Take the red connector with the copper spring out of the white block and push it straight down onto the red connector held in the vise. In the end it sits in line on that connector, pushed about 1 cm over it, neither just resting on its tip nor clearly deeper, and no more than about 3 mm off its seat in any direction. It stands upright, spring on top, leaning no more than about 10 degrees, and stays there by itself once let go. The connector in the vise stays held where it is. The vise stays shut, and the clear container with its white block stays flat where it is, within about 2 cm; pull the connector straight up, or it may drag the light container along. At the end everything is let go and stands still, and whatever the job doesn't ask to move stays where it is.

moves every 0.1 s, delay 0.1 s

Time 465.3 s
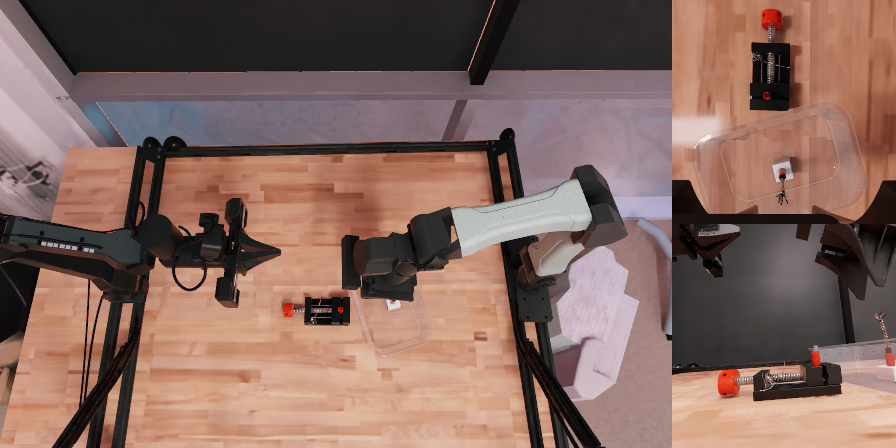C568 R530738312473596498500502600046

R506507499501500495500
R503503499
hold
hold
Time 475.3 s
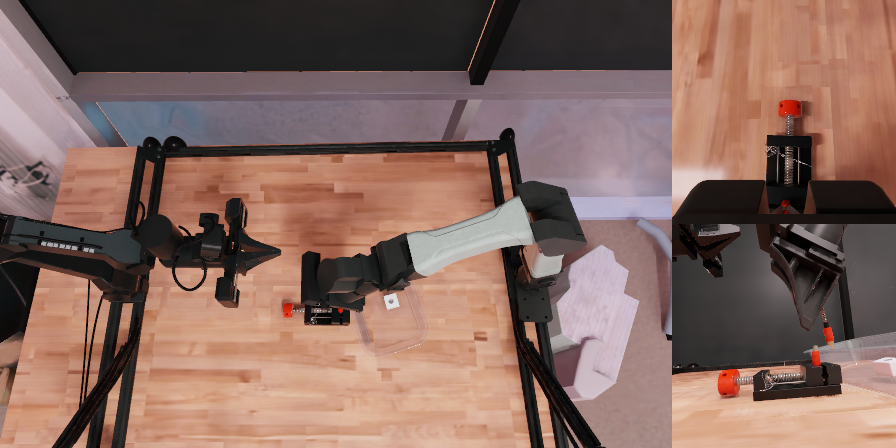C568 R501751305445583494499507600003

R487479498498500513498
R490481499498500510498
R494482499499500509498
R494482499499500509498
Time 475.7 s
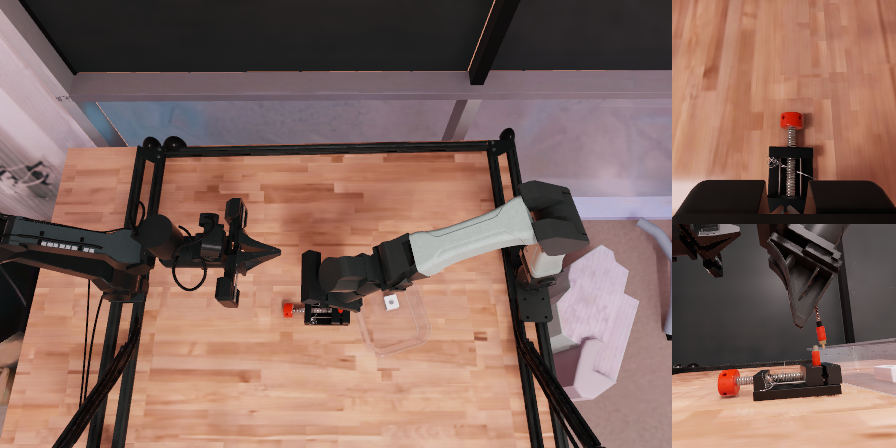C568 R499750305441581493499508600003

R493483500499500508498
R494487499499500506498
R497495500
R501502501
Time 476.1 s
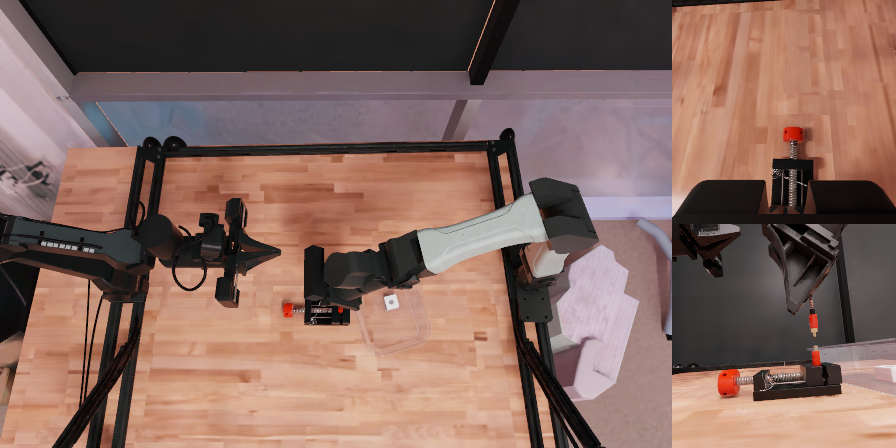C568 R497745305434575492498509600003

R504505501
R504505501
R504505501
R503504501
R503504501
R503504501
R503504501
R503504501
R503504501
R503504501
R502503501
R502503501
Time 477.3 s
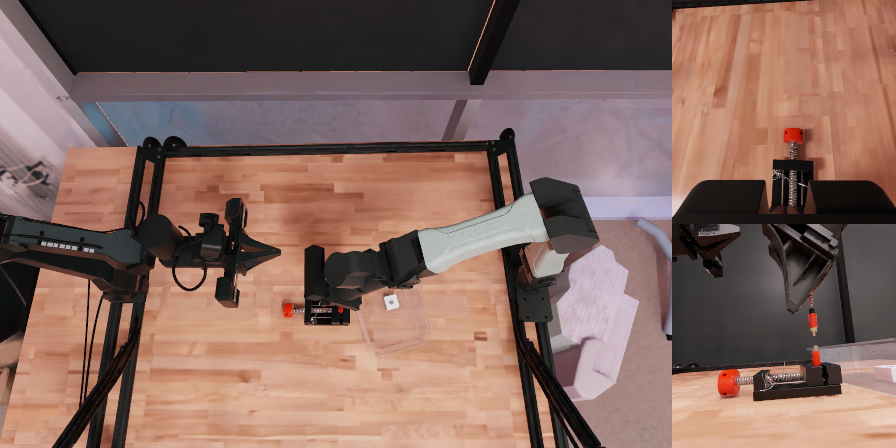C568 R497745305435576492498509600003

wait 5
R499501499
R498503499
R498504499
R497505500
R497506500
R496507499
R496507499
R496507499
R496507499
R496507499
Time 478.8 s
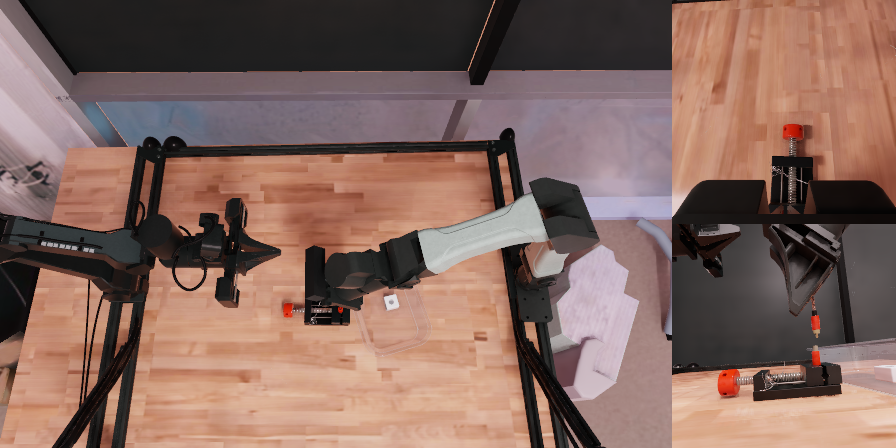C568 R498746305436576492498508600003

R495506499
R494505499
R494504499
R495502499
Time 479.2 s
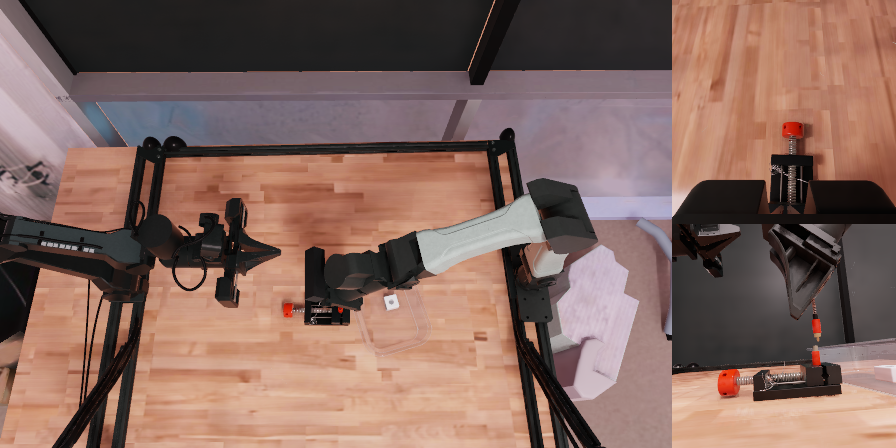C568 R498748305437577493498508600003

R496499499
R497497499
R499498499
hold
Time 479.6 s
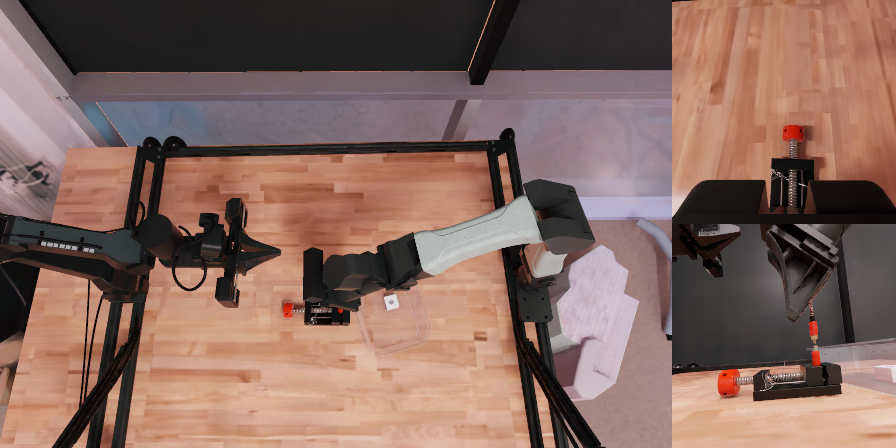C568 R497748305435576492498508600003

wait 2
R501502500
R501504500501500499498
R501506500501500498498
R501507500
R501507500
R501505500
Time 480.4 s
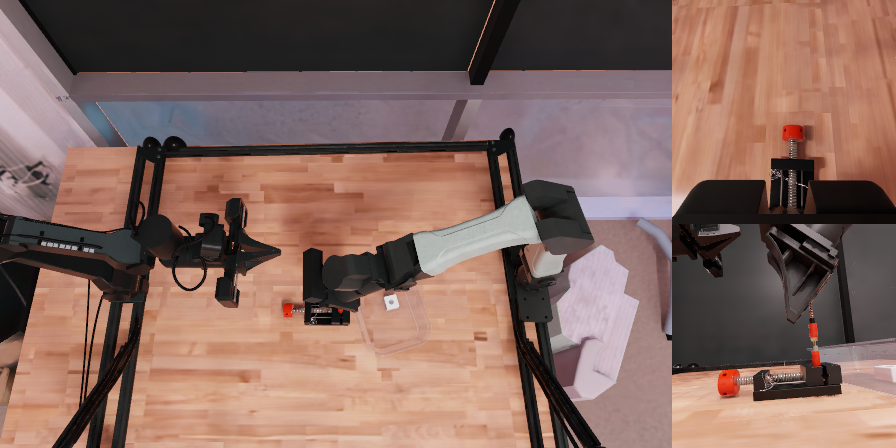C568 R497749305436576492498508600003

R501505500
R501505500
R501505500
R501505500
R500500500500500500498
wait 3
R500498500
R500497500
R500495499
R500494499
R500493498
R500493497
R500495497
R500496498
R500496497
R500497498
R500497497
R500497498
R500497498
R500497497
R500497498
R500497498
R500497498
R500497498
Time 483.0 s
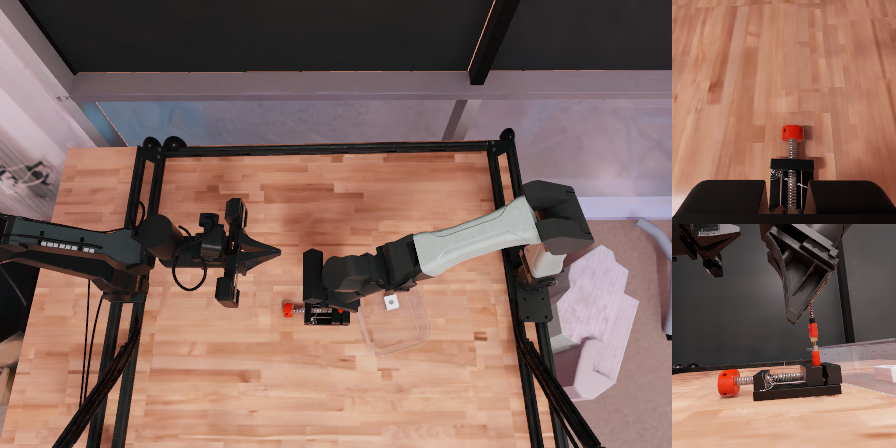C568 R497749305436576493498508600003

R500497498
R500497499
R500497499
R499497500
R499498500
